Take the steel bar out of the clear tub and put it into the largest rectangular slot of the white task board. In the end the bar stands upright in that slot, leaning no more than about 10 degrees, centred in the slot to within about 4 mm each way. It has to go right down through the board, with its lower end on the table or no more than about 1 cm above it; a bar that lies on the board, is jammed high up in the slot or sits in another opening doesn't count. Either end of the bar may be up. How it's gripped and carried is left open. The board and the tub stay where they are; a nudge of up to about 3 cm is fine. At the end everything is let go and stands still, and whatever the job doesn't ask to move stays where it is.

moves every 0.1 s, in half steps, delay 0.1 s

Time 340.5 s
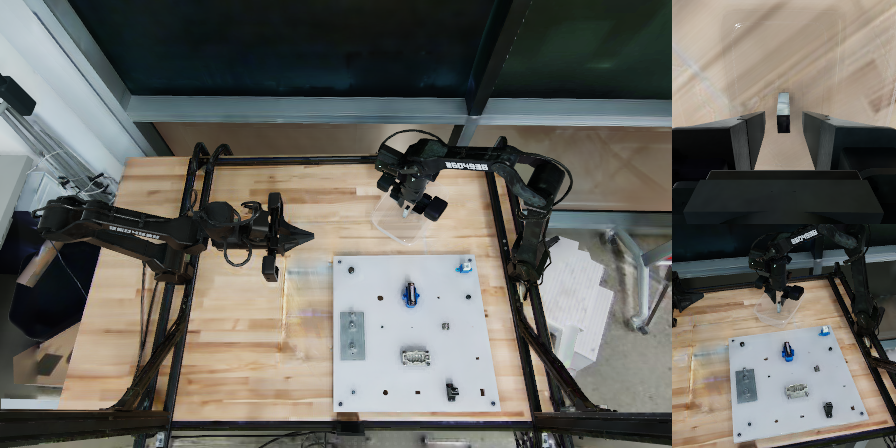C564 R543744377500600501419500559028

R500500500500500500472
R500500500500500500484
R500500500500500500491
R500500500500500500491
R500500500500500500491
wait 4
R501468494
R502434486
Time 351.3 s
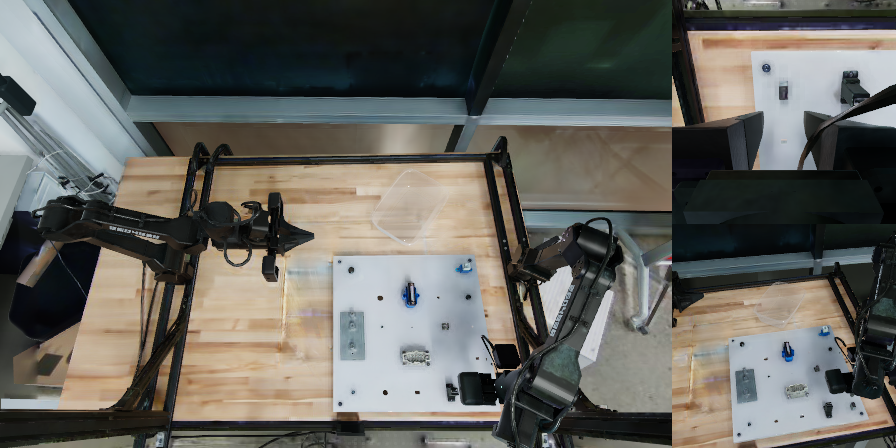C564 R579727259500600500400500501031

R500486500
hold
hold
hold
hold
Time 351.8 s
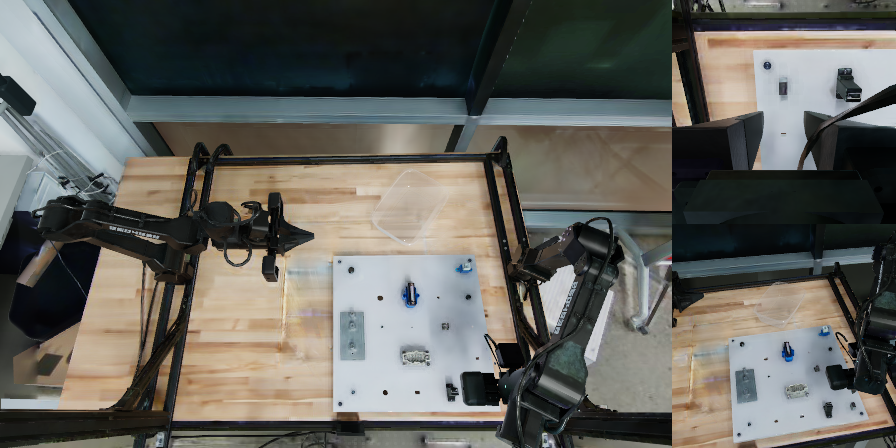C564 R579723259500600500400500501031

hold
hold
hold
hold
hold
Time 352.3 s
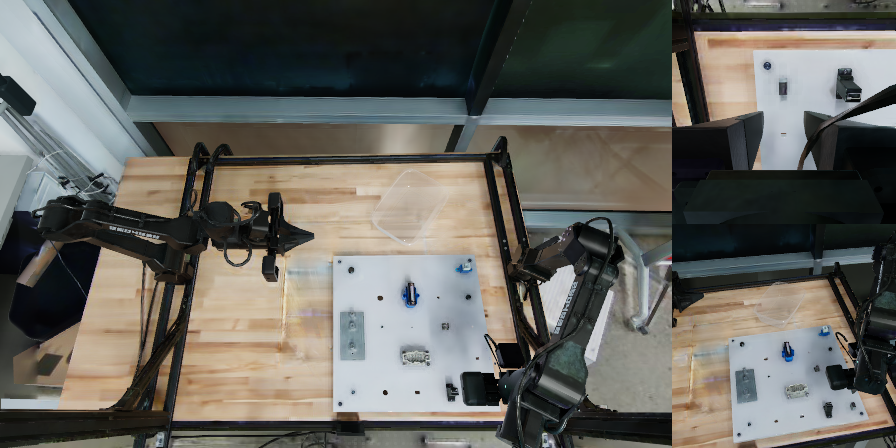C564 R579723259500600500400500501031

hold
hold
hold
hold
hold
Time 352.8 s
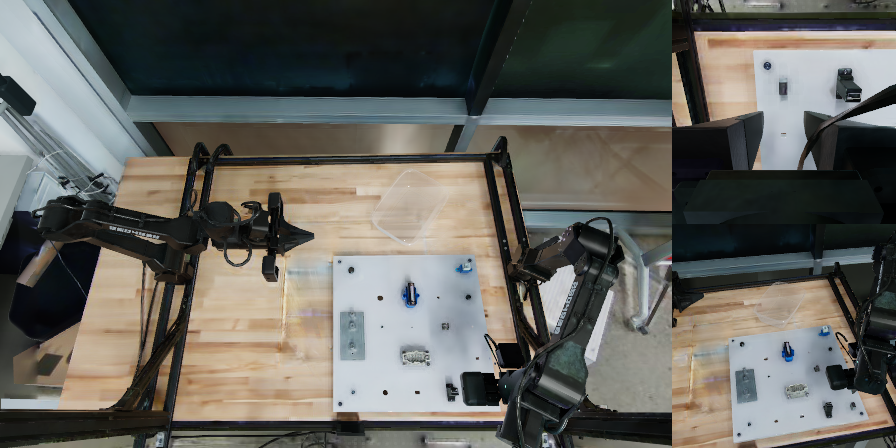C564 R579723259500600500400500501031

done
